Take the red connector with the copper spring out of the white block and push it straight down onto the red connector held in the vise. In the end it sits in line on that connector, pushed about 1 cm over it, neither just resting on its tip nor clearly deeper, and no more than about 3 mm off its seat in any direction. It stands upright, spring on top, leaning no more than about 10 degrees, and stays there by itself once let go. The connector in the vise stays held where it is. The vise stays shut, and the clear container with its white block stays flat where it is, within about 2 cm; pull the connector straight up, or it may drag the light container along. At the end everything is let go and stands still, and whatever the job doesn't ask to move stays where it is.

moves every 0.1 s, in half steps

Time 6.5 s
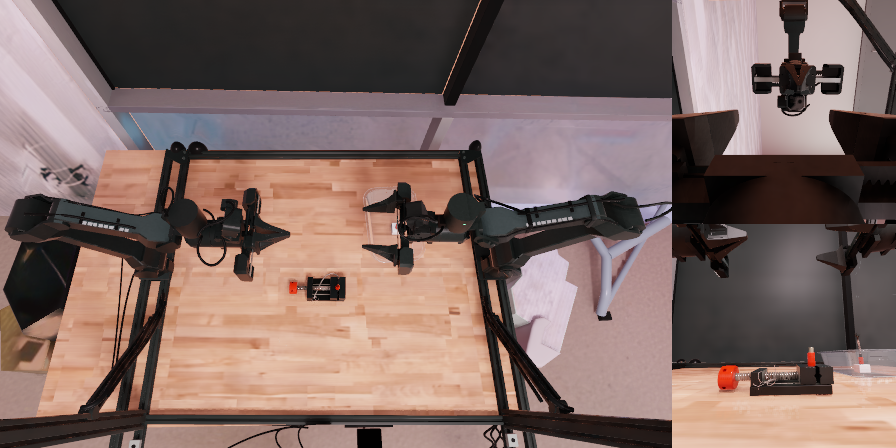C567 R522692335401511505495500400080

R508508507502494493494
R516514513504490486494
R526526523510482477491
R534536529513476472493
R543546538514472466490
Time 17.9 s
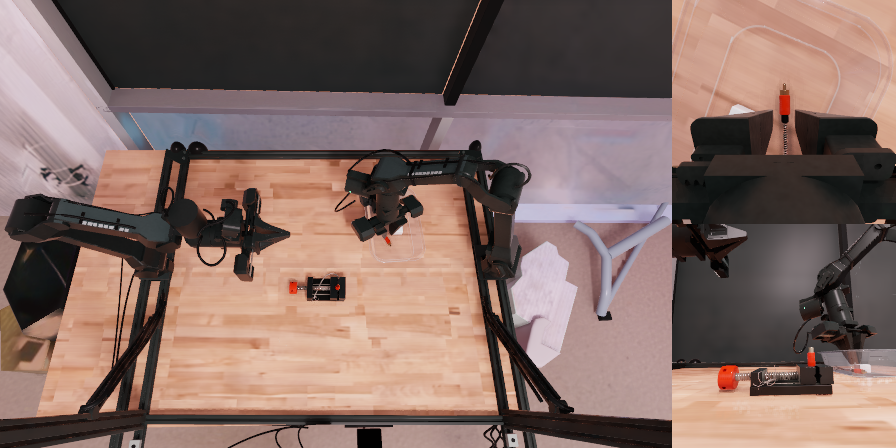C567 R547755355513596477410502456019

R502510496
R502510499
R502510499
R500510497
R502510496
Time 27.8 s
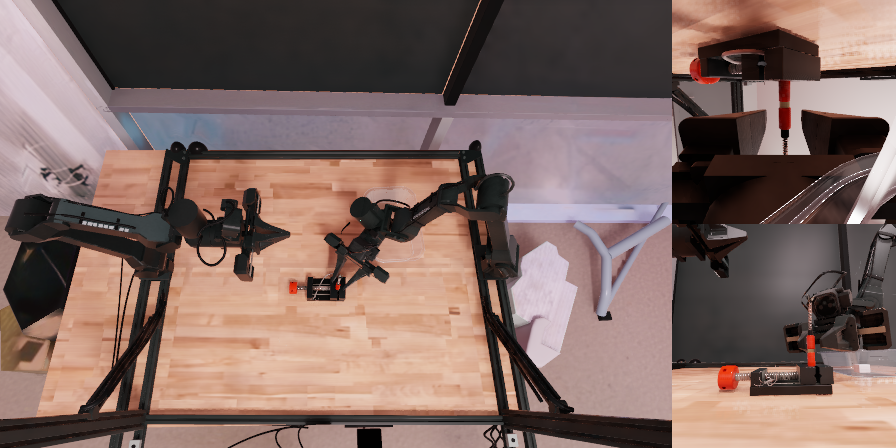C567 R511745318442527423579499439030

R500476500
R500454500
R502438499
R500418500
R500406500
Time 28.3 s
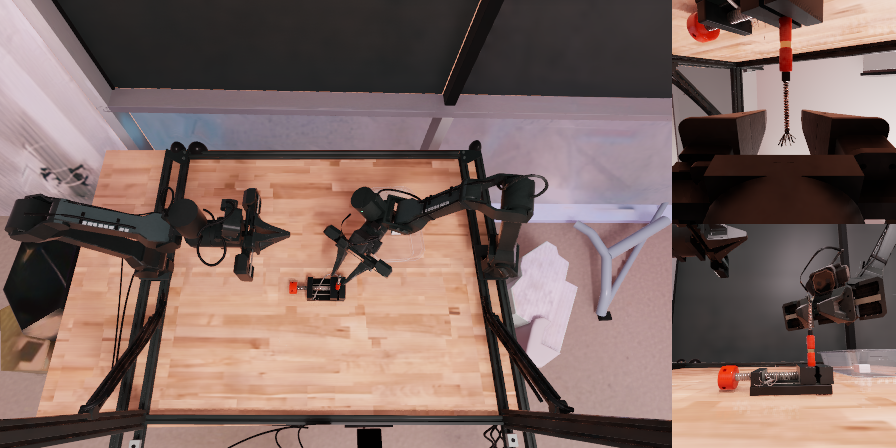C567 R510731318442527423579499439030

R500420500
R500440500
R500472500
R500490500
hold
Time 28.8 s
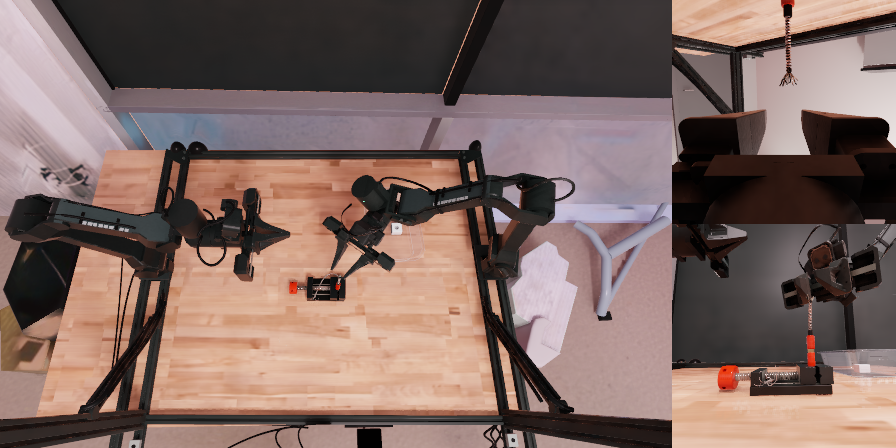C567 R510721318442527423579499439030

hold
hold
hold
hold
hold
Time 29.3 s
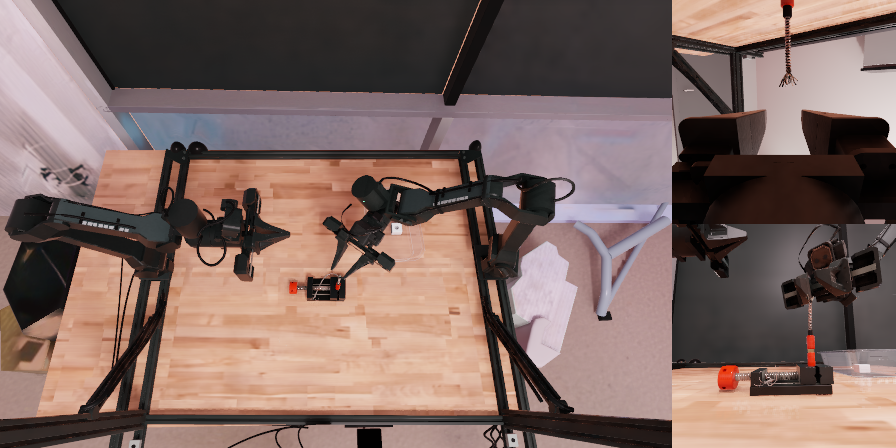C567 R510721318442527423579499439030

hold
hold
hold
hold
hold
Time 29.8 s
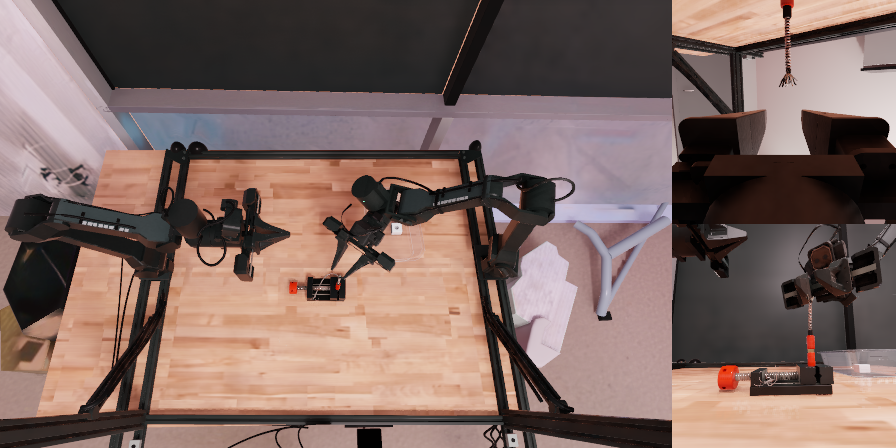C567 R510721318442527423579499439030

done
